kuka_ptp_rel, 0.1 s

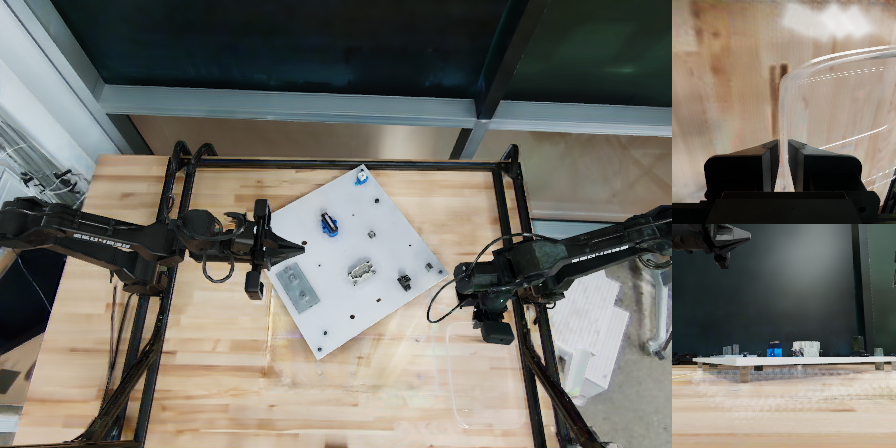R joints 9 55 26 -47 -21 13, 150 87 66, 15 38 -91, 0 92 39, 6. Camera 470 308 1050, 1 -43 -90, -100 -2 1

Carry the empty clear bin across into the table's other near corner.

PTP_REL {A1 0.64, A2 0.18, A3 -0.43, A4 0.88, A5 0.16, A6 0.54}
GRIP(0.0)
